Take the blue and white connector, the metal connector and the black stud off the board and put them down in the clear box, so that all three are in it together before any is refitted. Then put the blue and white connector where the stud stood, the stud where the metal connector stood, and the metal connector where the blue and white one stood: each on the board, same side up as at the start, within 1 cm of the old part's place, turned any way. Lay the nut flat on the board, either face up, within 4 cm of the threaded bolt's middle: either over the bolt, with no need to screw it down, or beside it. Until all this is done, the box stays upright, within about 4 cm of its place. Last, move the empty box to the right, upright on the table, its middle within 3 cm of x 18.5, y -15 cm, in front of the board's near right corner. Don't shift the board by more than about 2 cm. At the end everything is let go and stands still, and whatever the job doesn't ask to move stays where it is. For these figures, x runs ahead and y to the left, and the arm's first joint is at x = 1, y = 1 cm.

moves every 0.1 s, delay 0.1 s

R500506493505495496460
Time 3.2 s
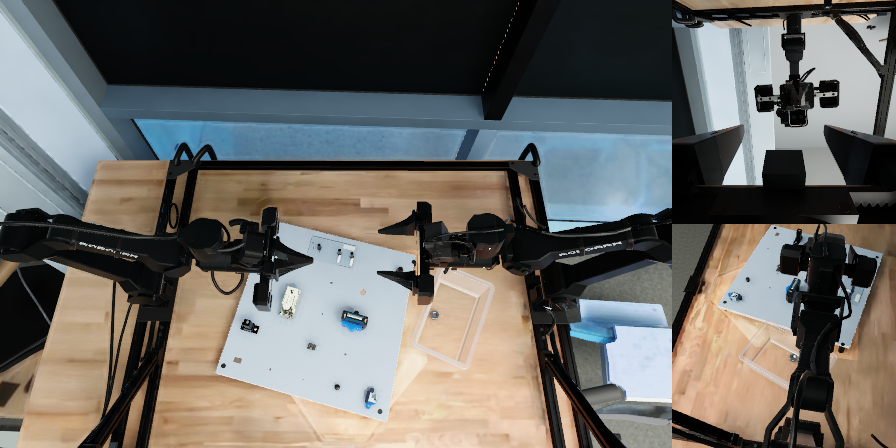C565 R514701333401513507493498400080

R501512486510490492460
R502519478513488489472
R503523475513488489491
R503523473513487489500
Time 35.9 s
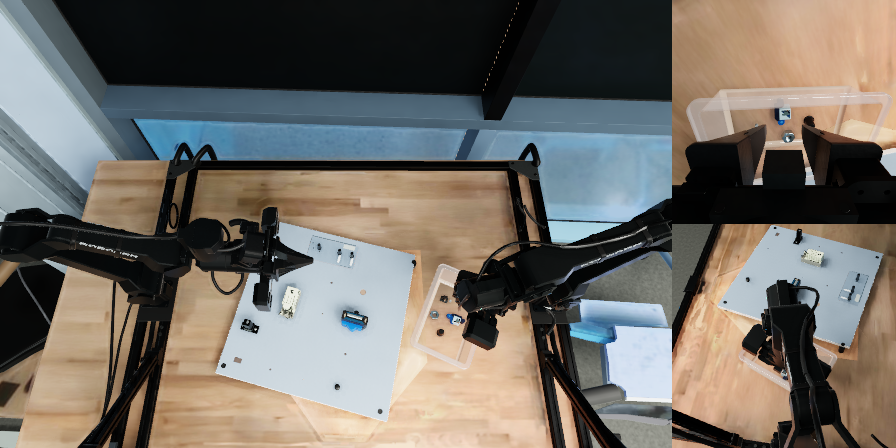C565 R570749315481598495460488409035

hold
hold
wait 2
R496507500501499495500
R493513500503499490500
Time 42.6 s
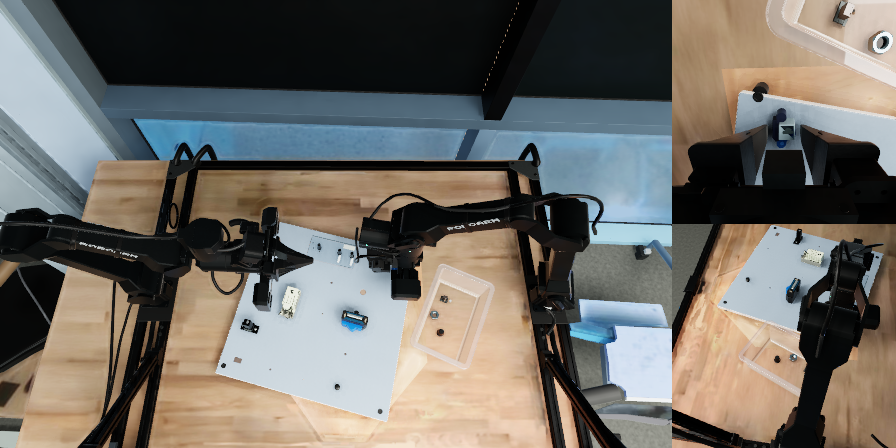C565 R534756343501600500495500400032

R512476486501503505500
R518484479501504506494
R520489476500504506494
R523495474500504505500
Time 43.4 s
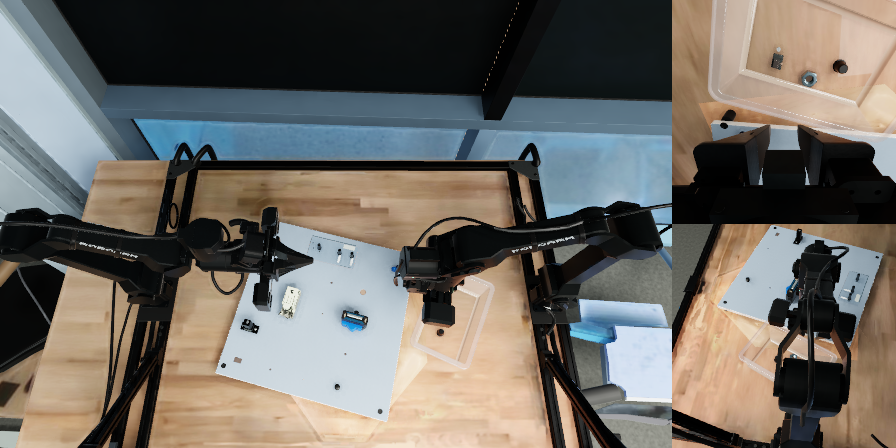C565 R549748325487599503485501401027

R521506476500504506500
R513504484500503504500
R509507489500502503500
R508510490500502503500
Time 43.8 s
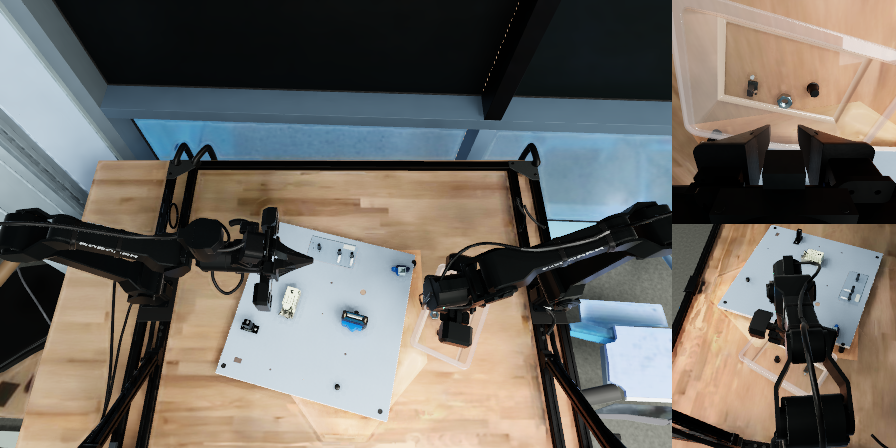C565 R555750318481598505481501402027

R509511490500502503500
R507508491500502503500
R504504495
R501504498500501502500
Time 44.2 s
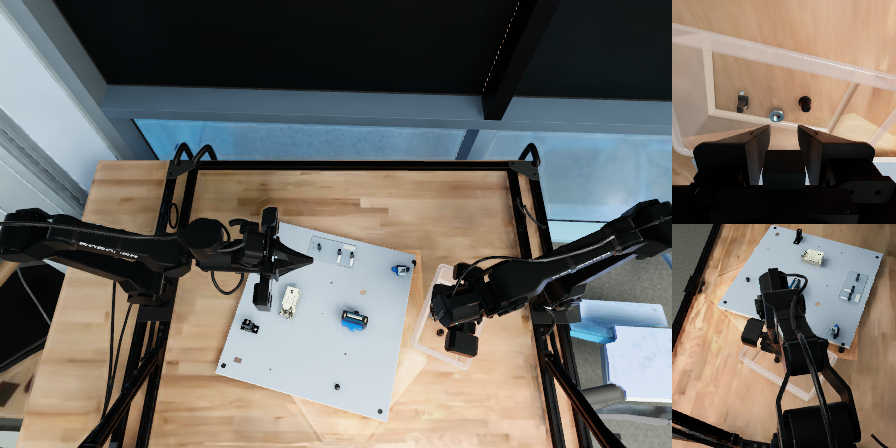C565 R558753314478597506478501402027

R500506499500502502500
R501507499
R501506499500501502500
R500505499
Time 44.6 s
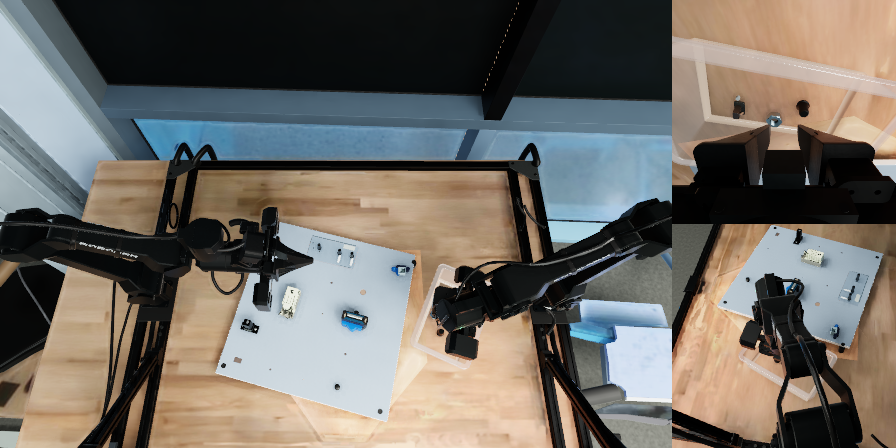C565 R558756314476597506476500403027

R501506499501502502500
R500505498
R501504500
hold
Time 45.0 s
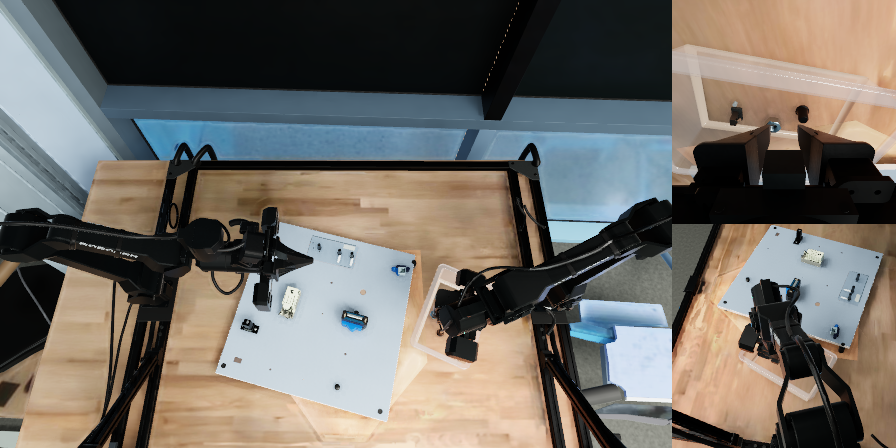C565 R558758313474596507475501403027

hold
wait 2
R497500494
R493501487
R492508486
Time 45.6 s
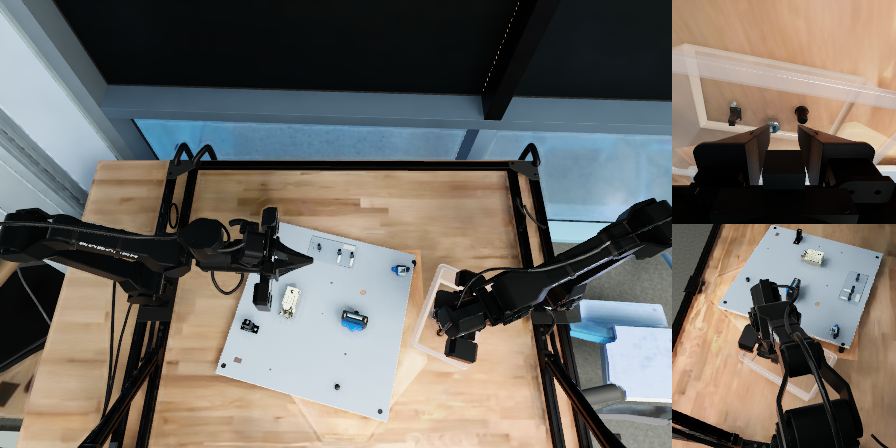C565 R557758311474596508476501403026

R492513488
R496515493
R499514497
R499510500
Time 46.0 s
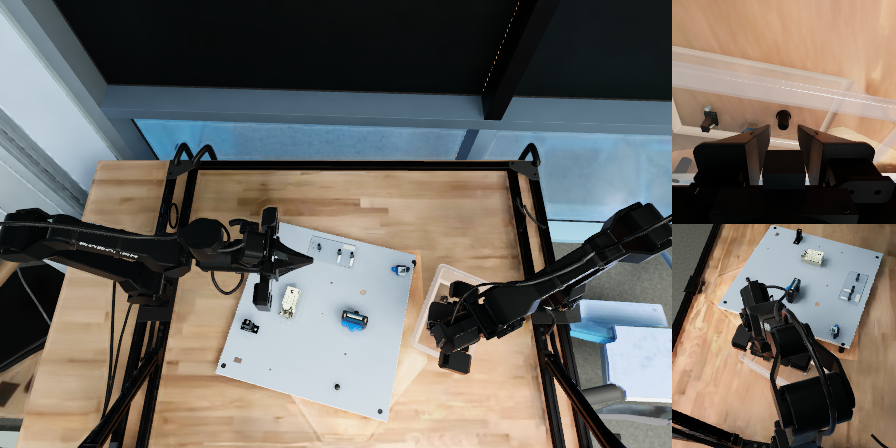C565 R555763308474596508476501403026

R499506501
R500503500499500500479
R501502500499500500479
R500501500500500500488
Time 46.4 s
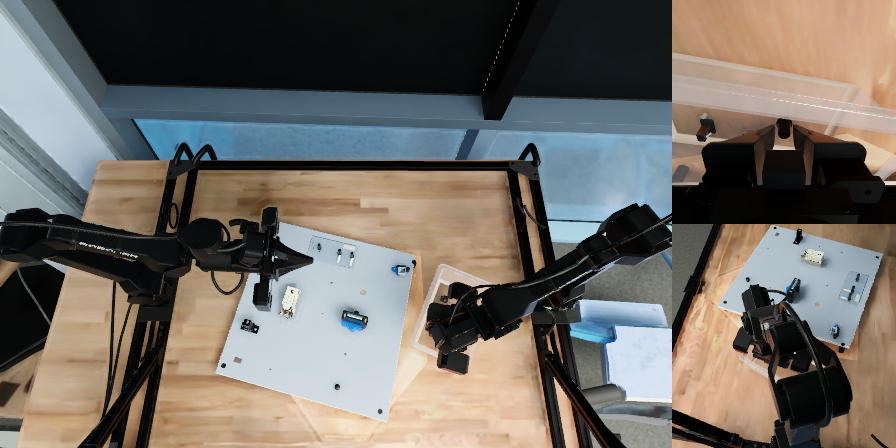C565 R555765308474596507475500403015

R500500500500500500491
R500500500500500500491
R500500500500500500491
R500495500
R500489500
R500478500
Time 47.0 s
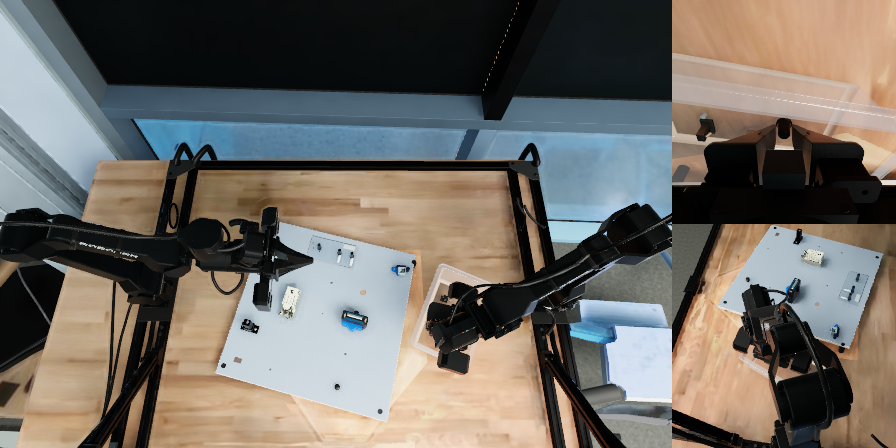C565 R555763309474596507475501403015

R500471500
R500467500
R501467500
R500480500
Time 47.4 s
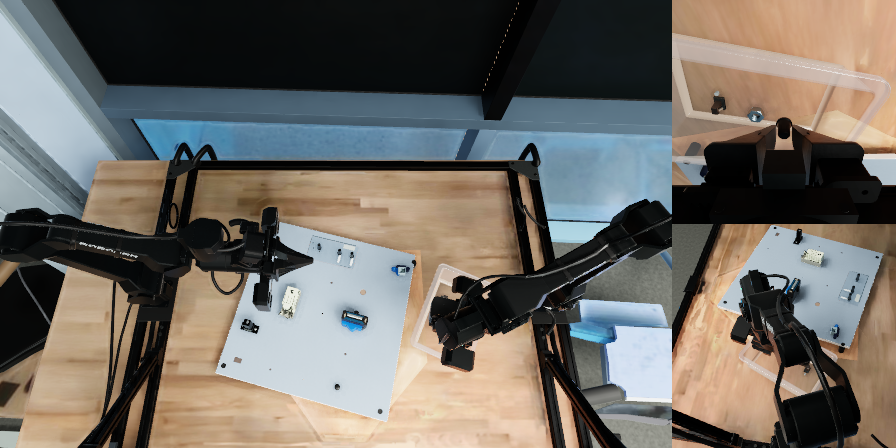C565 R555751308474596507475500403015

R500493500
hold
hold
R495493500
R490487498500498500490
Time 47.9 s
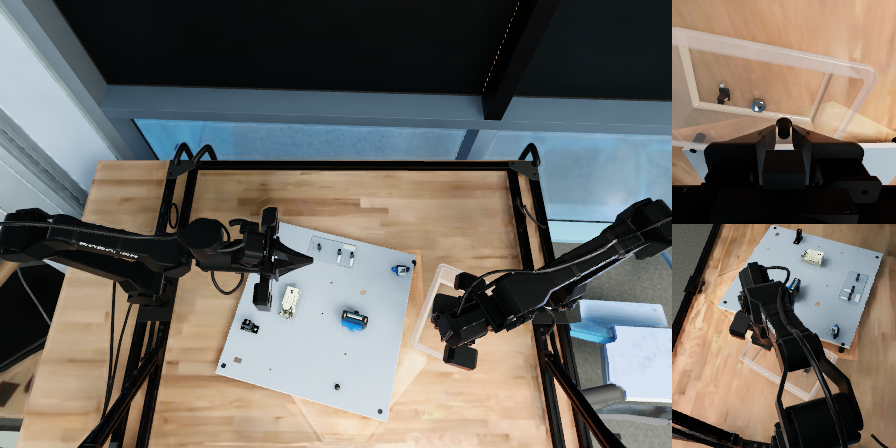C565 R554749308474596507475500403015

R478486496
R470491495500497500490
R465495494
R464498493500497500490
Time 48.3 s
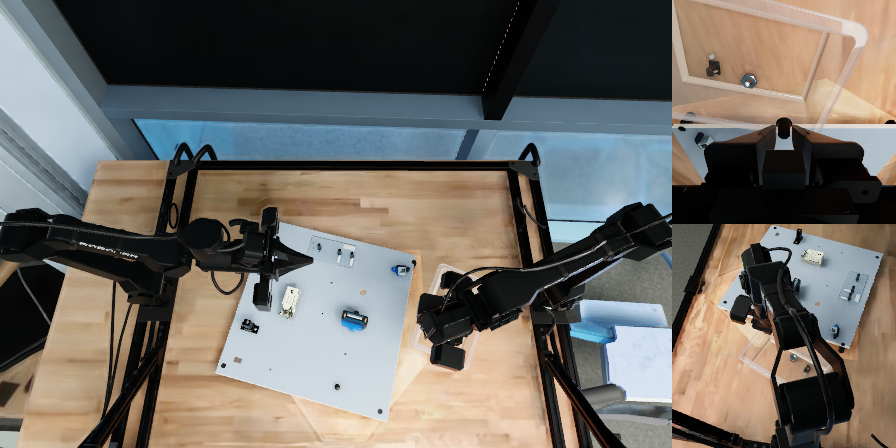C565 R544745307474596506479500402015

R464499494
R463498494500498500490
R463498494500498500490
R464499494500497500490
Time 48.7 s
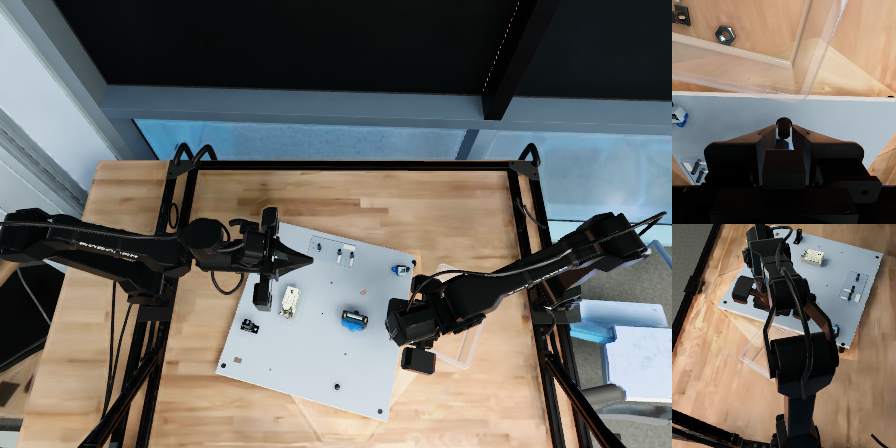C565 R529745305474596505481500402015

R464499493500497500490
R465500493500497500490
R464499494
R464499494501498500490
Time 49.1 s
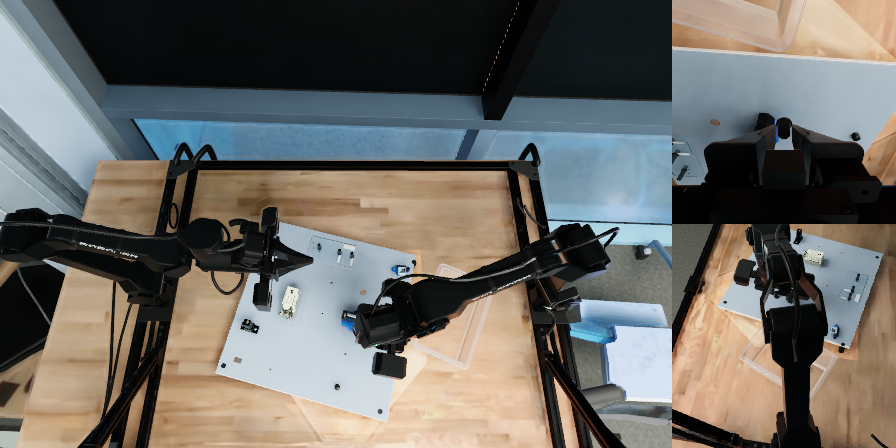C565 R514745303474596504485500401015

R464499494501498500490
R464500494500497500490
R464502494
R464503494500497501490
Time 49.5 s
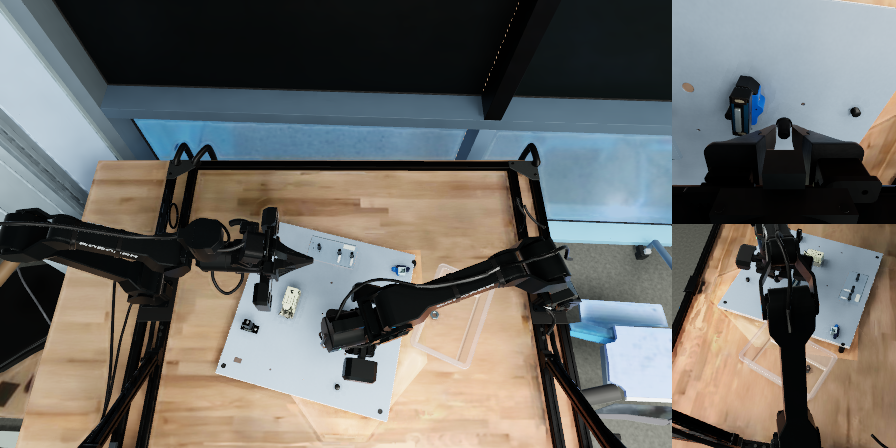C565 R500746301474597504489501401015

R466507493
R470509494500498500490
R480507496
R486509498
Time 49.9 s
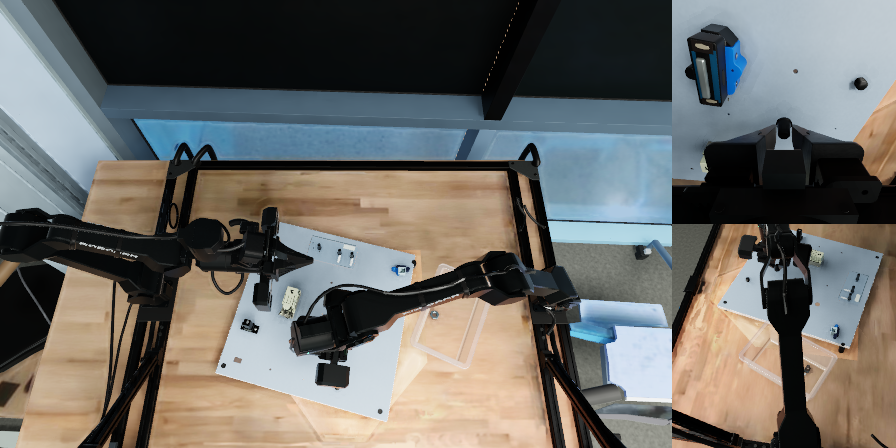C565 R489750299474597503491501400015

R488511499
R489512499
R491509499500499500490
R493507499
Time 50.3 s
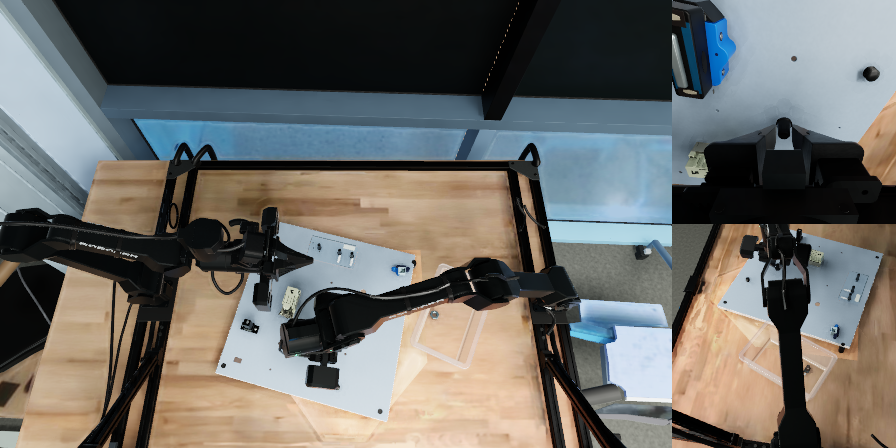C565 R484754299474597503491501400015

R495506500
R498506500
R498506500
R498506499
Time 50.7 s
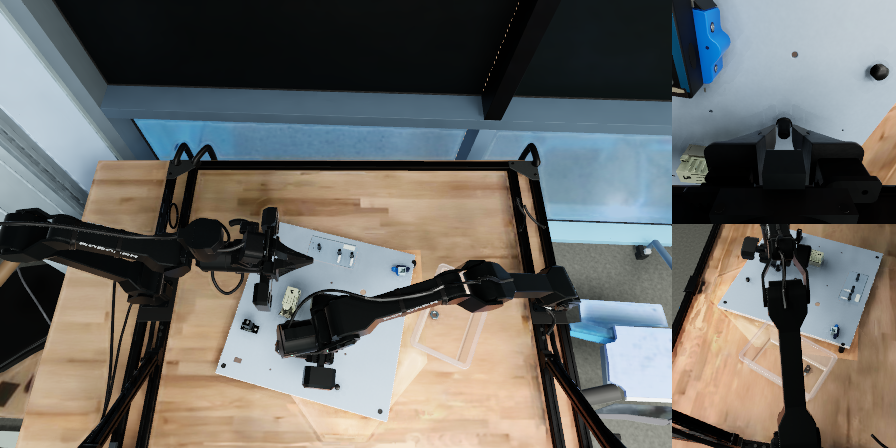C565 R483756299474597503492501400015

R497506500
R498505500
R499502500
R500502500
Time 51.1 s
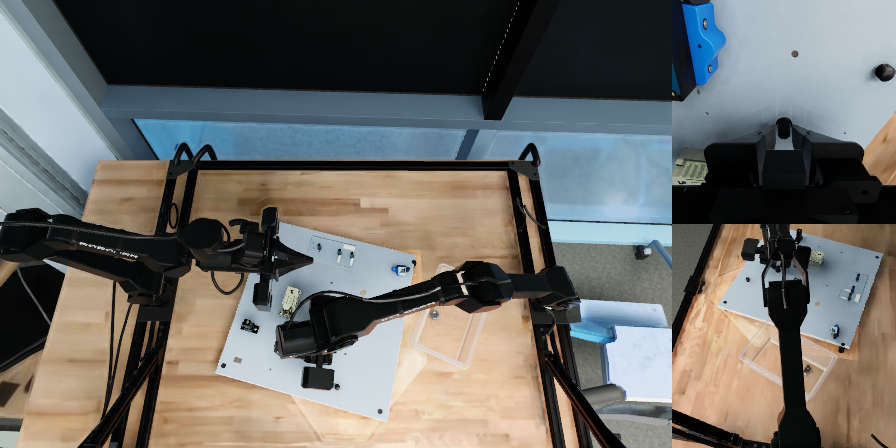C565 R482758299474596503492501400015

hold
hold
R501501500500500500514
R500501500500500500510
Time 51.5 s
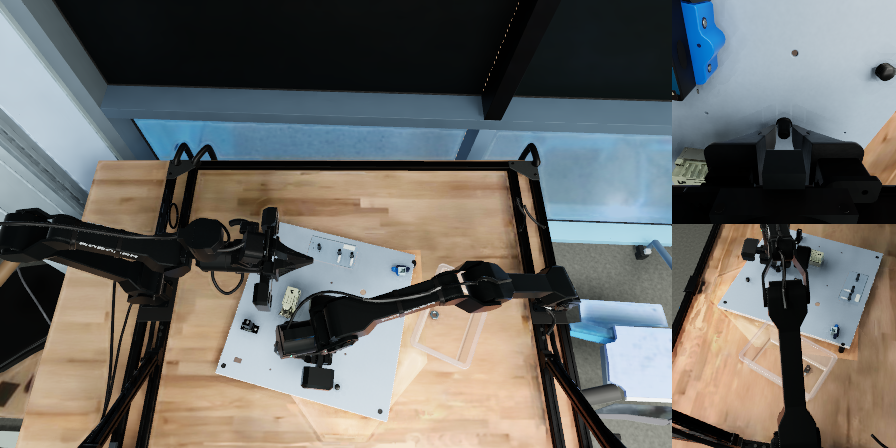C565 R482758299474596503492500400016

R500501500500500500508
hold
hold
hold
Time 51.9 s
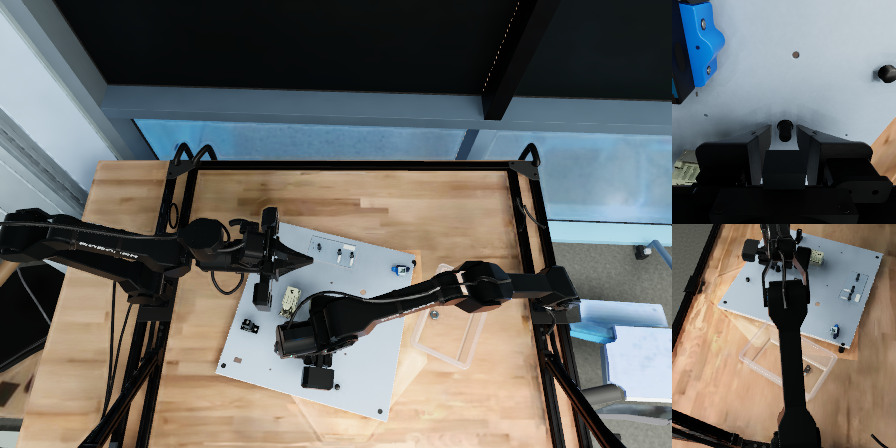C565 R482759299474597503492501400024

R503492500
R506484500
R512477502500501499500
R517474503499502499500
R522478506499503499500
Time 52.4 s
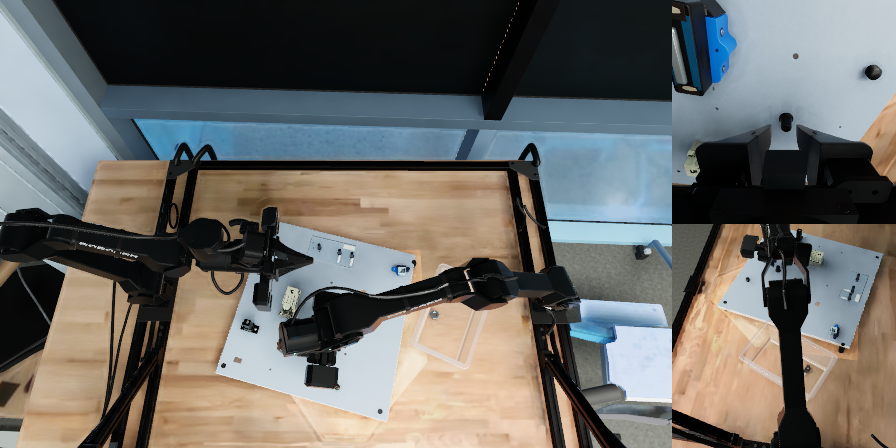C565 R487750300475597503491501400024

R527483507499504499500
R530488509499504499500
R531492510499504499500
R532496511498503499500
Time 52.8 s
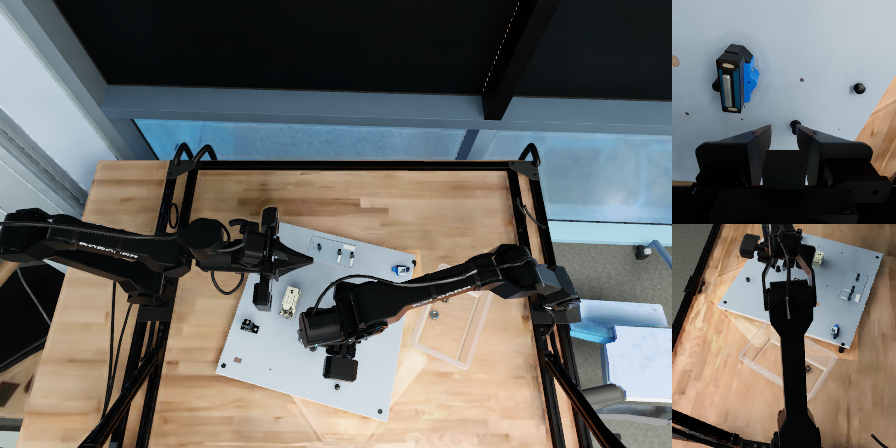C565 R498744303476597503486499401024

R532498512498503500500
R532500512499504500500
R531501511499504499500
R532503511499503499500
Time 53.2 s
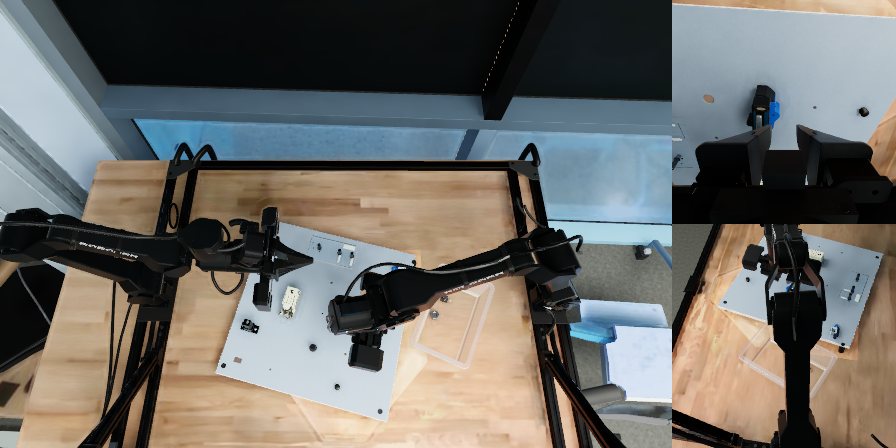C565 R511744307476597502481498402024

R532503511499503499500
R532504512499504499500
R532504512499504499500
R531504513499504500500
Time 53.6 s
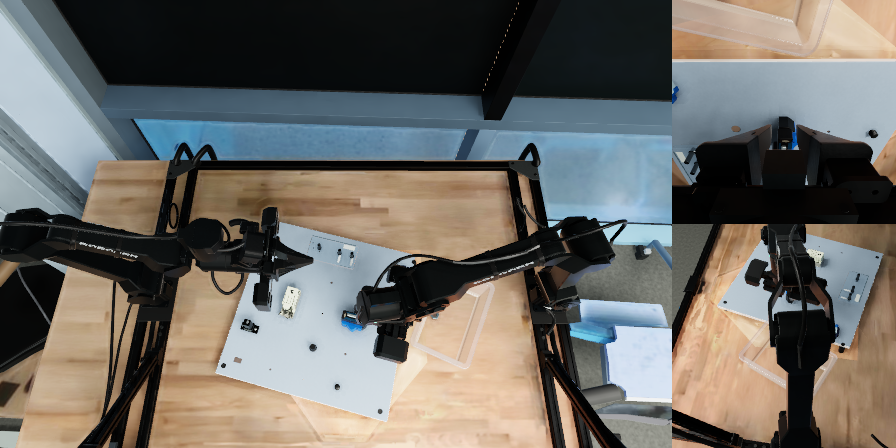C565 R524745311477597502477496403024

R531503512499503500500
R531503512498503499500
R531502512498503499500
R531503512499504499500
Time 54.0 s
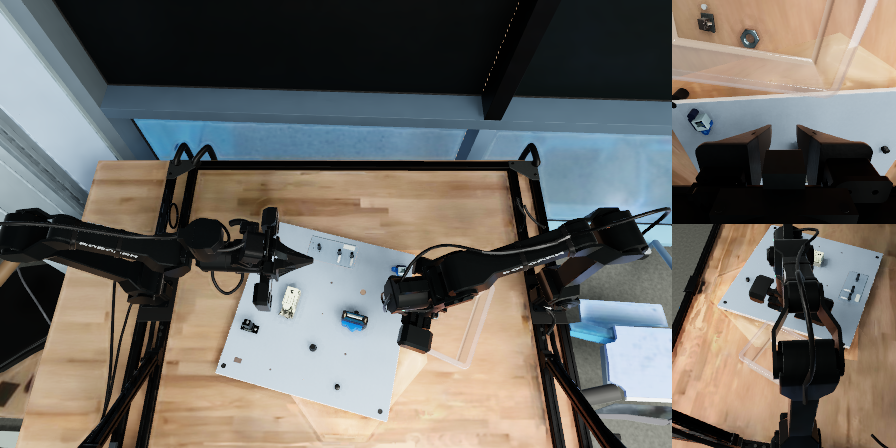C565 R537745315478598500472494404024

R532504511499504499500
R532505512499504500500
R531506512499503500500
R530508512499503499500
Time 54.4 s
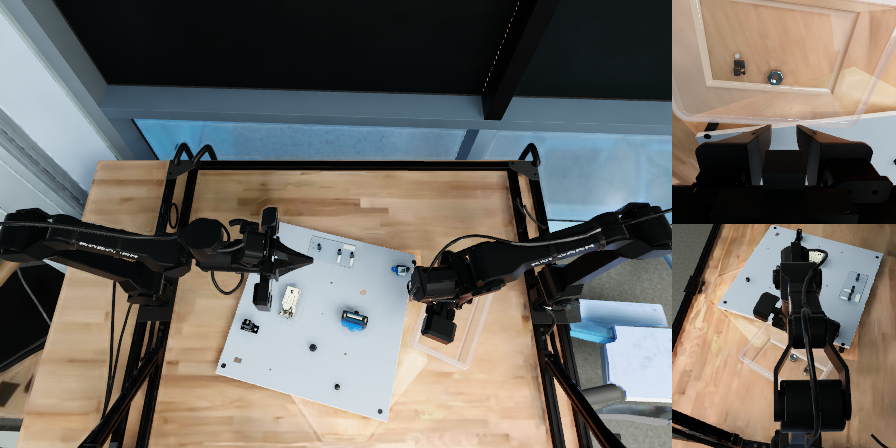C565 R550747320479598501467494406024

R529509510499503499500
R518506506
R514508505499502500500
R512510505
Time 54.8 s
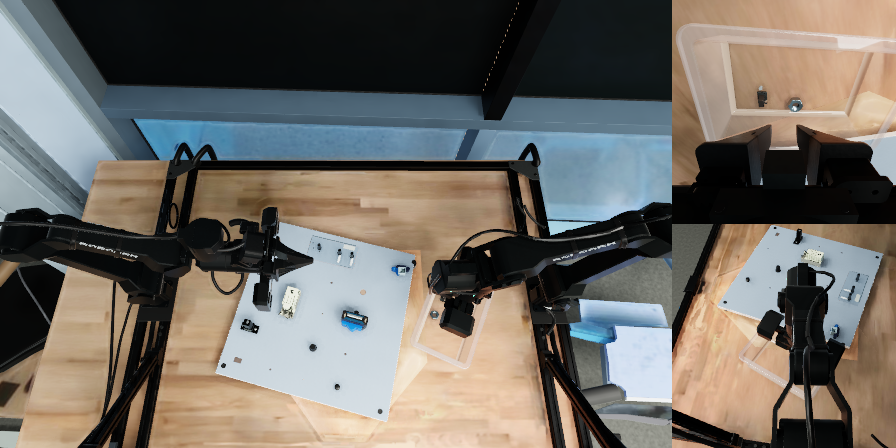C565 R558750322479598500464493407024

R513511506499502499500
R510508504
R506504502
R503505501500501500500
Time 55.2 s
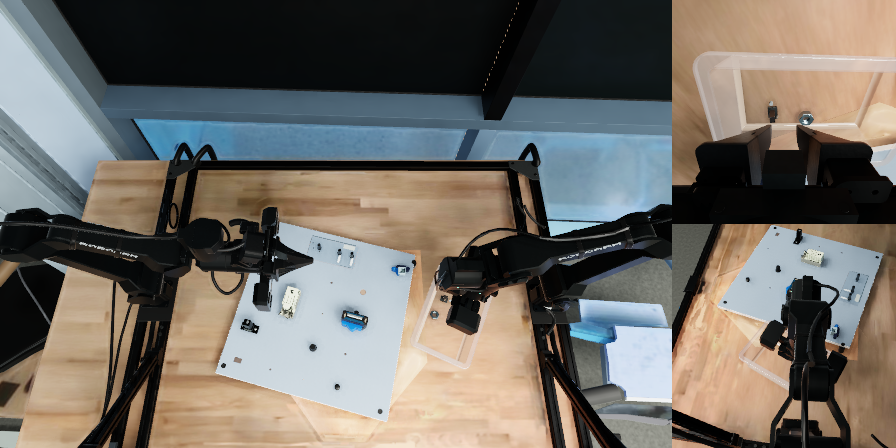C565 R563753324480598500462492408024

R501506501
R502507501500502500500
R502506500
R502506501
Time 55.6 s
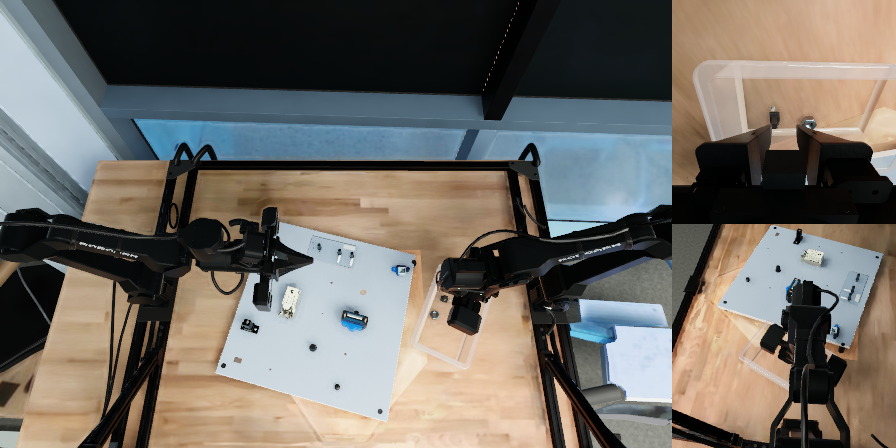C565 R564755324480598500461492408024

R501505501499501500500
R501505501
R500503500
hold
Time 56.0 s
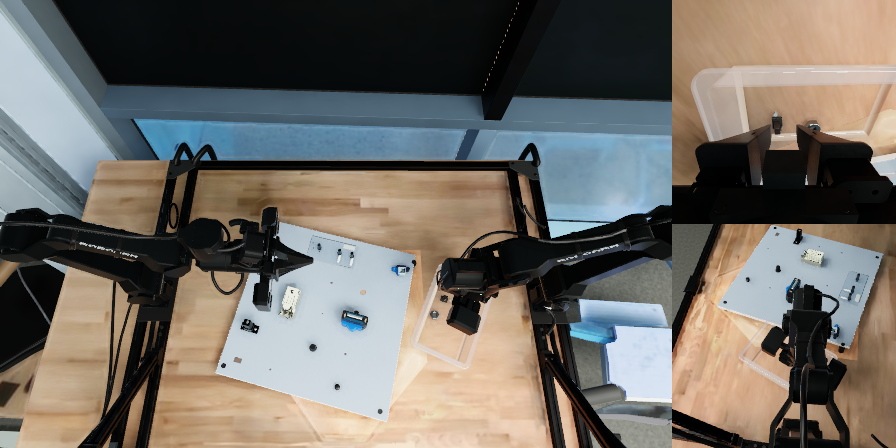C565 R564757324480598499460491409024

hold
hold
R495501503502499495500
R489503507503498490500
R486507508503497490500
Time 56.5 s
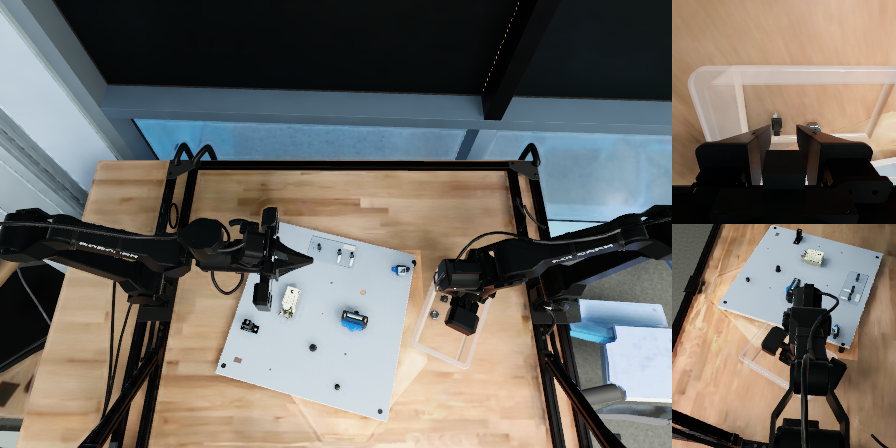C565 R562758325486599501461495408024

R489513507503498491500
R495514504502499495500
R497513502
R499510500
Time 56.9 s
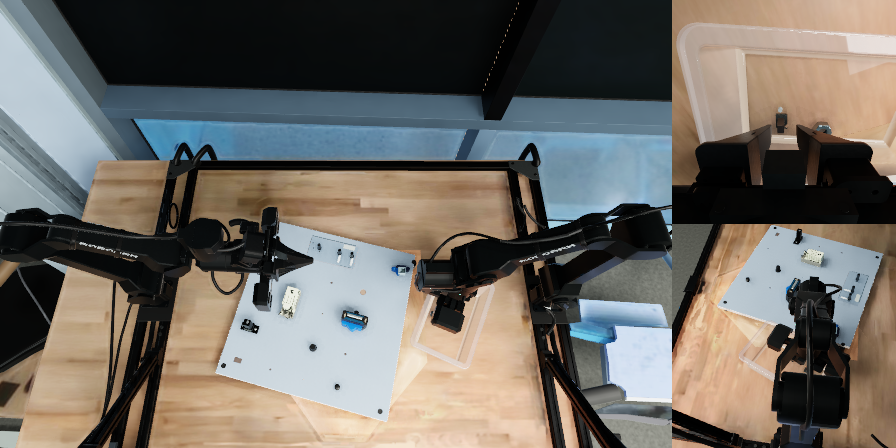C565 R560763327494600503463500407024

R499507500
R499502500500500500476
R500501500500500500476
R500500500500500500487
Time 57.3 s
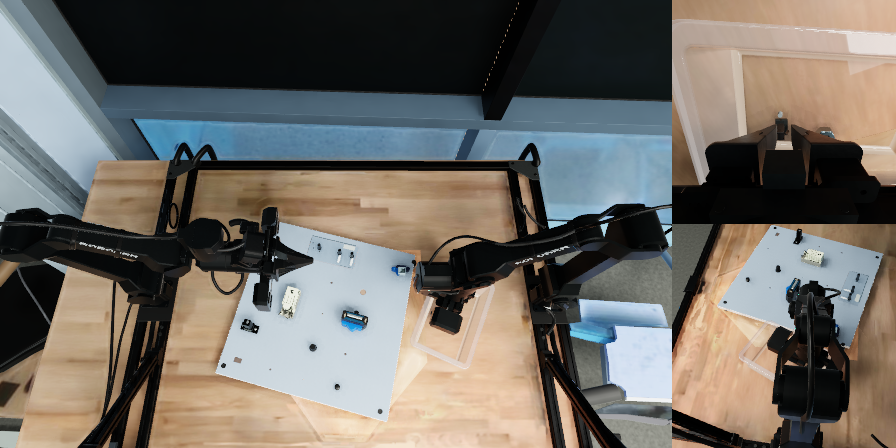C565 R560765327494600503463500407011

R500500500500500500490
R500500501500500500490
R500500500500500500490
R500494500
R500488500
R500478500
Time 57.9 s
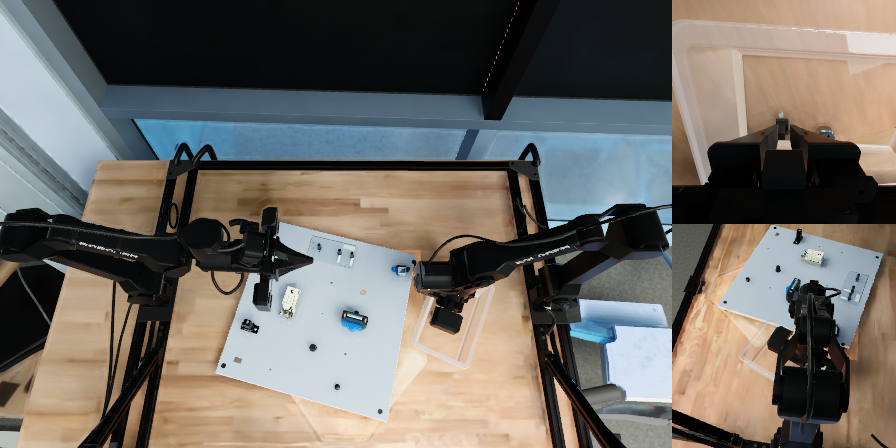C565 R560763327495600503463500407011

R500472500
R499467500
R500467500
R500479500
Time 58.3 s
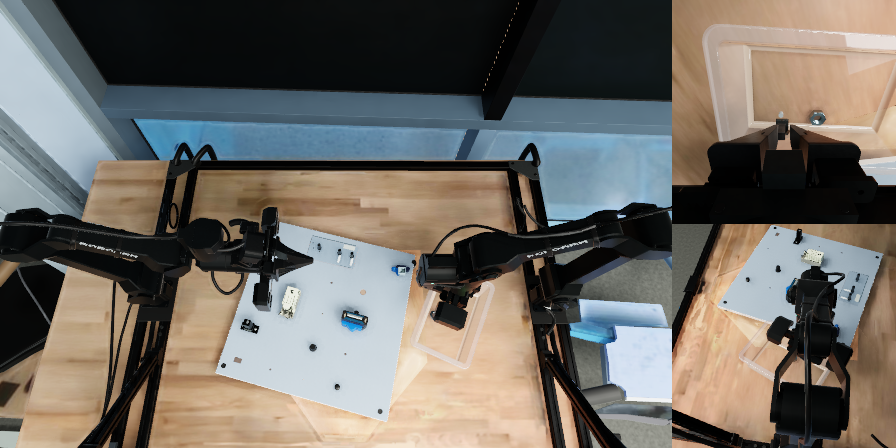C565 R560751327495600502463500407011

R500493500
hold
hold
R496493496500496500490
R493487492500493500490
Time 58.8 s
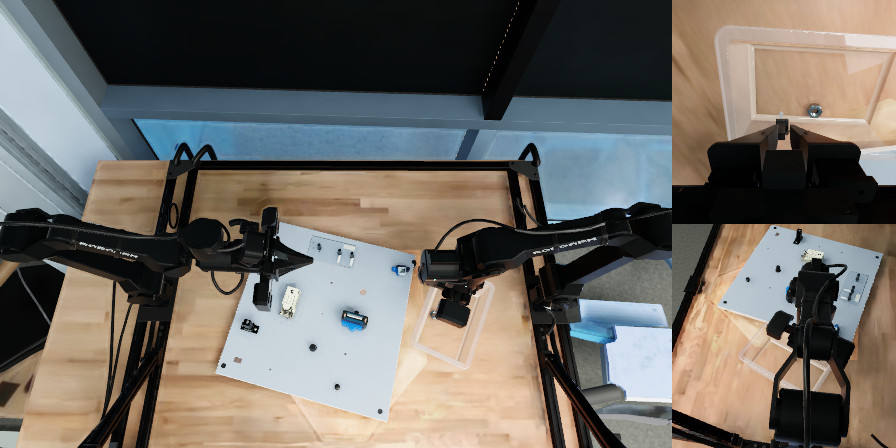C565 R559749327495600502464500407011

R485487482500490501490
R481492475500490500490
R478496470500490500490
R477498470500491500490
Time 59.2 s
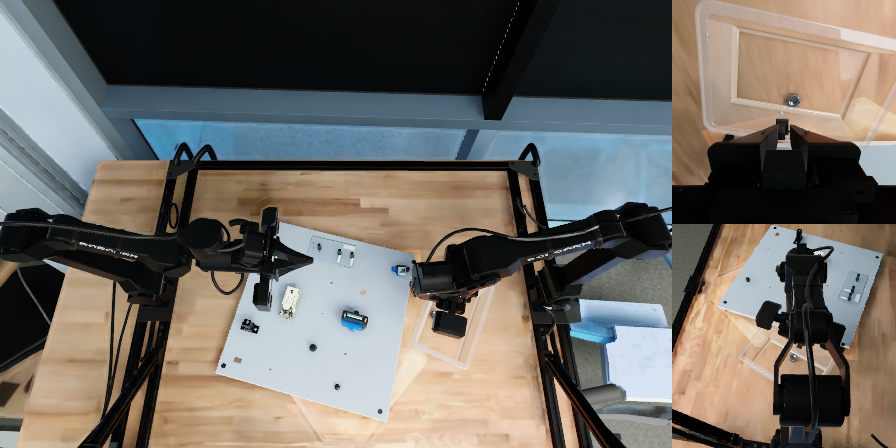C565 R552745319494600502478500403011

R478500471500491500490
R478499471500490500490
R478499471500490500490
R477499471500491500490
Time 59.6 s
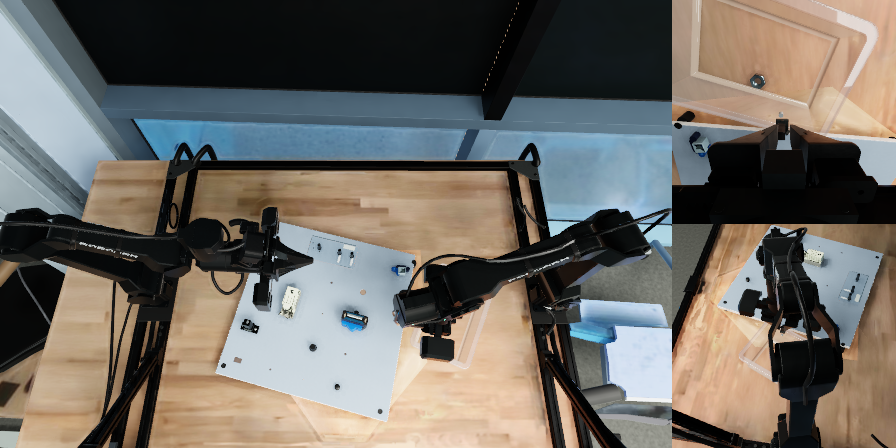C565 R543745307494600501490501400011

R477499471500491501490
R478498470500490501490
R478498470500490500490
R477499471500490500490
